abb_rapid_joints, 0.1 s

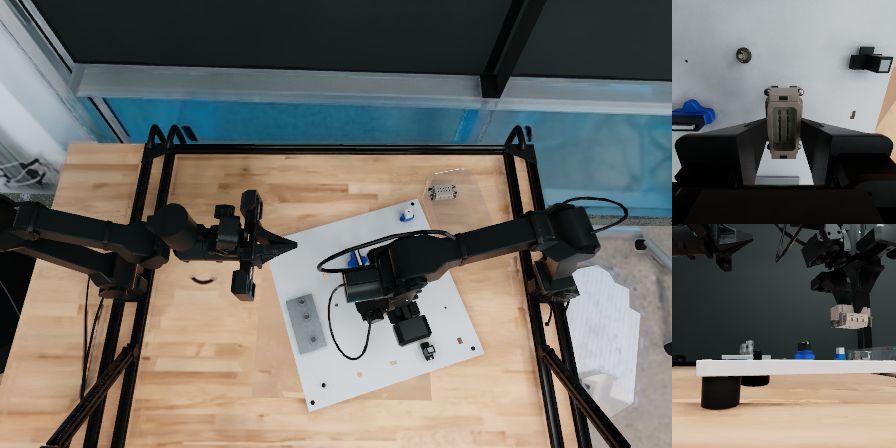R joints 10 109 91 -73 0 -8, 347 62 118, 0 -1 -100, -32 95 -1, 27. Camera 460 311 1030, 1 -42 -91, -100 -1 0
MoveAbsJ [10.3,108.8,91.5,-73.2,0.3,-8.3], vmax, fine, tool0;
g_MoveTo 27.1;

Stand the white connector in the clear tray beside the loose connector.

MoveAbsJ [9.4,107.2,90.7,-73.7,0.4,-9.5], vmax, fine, tool0;
g_MoveTo 13.9;
